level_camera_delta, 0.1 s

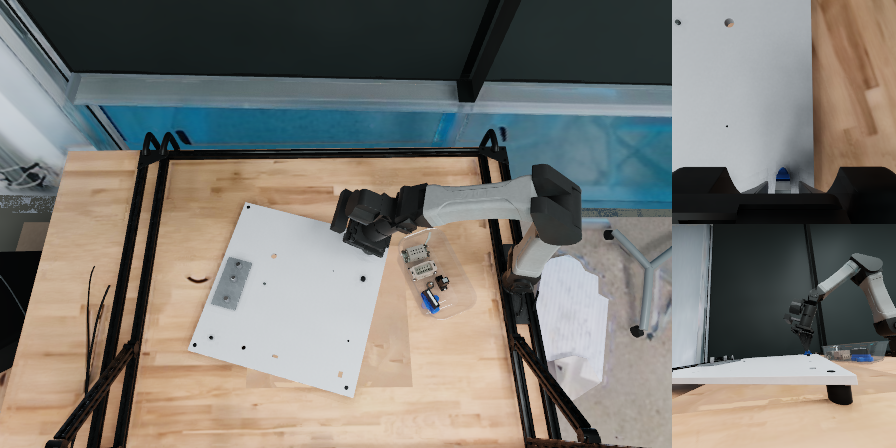R 96 999 382, -39 91 11, 26 0 96, 36. Camera 1057, 1 92 40, 100 -1 0

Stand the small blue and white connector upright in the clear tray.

R500500499500500500471
